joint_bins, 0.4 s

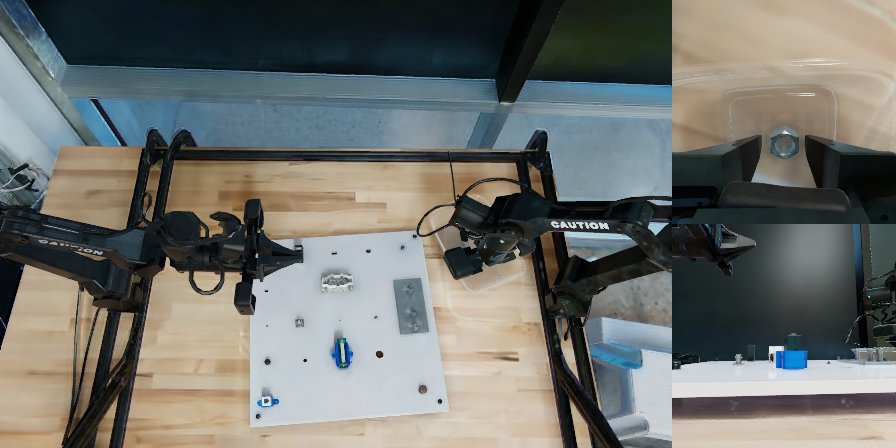R joints -30 75 33 -45 -1 40, 160 -88 21, 3 0 -100, 94 35 2, 36. Camera 480 297 1044, -1 -43 -90, -100 1 1

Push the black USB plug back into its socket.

126 121 137 114 128 126 122
